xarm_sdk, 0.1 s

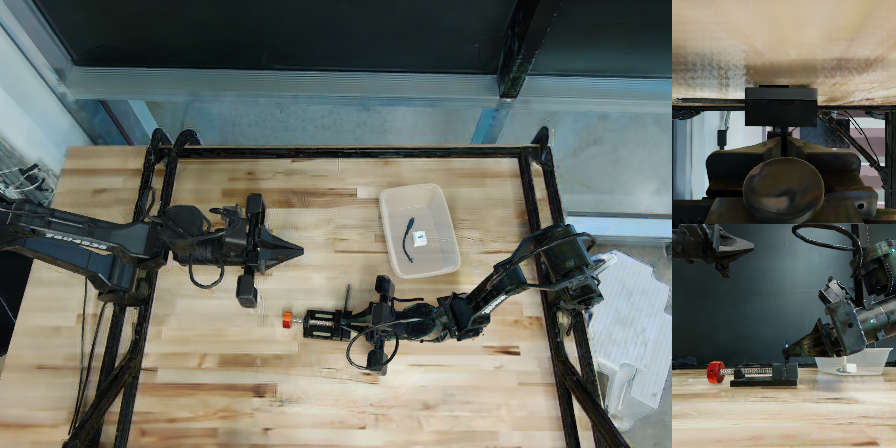R 457 69 53, 94 -11 -32, 12 99 0, 6. Camera 455 317 1042, 2 -43 -90, -100 -2 -2
arm.set_servo_cartesian([457.4, 68.7, 52.6, -179.6, 71.6, 173.5])
arm.set_gripper_position(63)

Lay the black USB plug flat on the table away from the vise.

arm.set_servo_cartesian([458.0, 68.7, 55.4, -179.7, 71.7, 173.4])
arm.set_gripper_position(0)
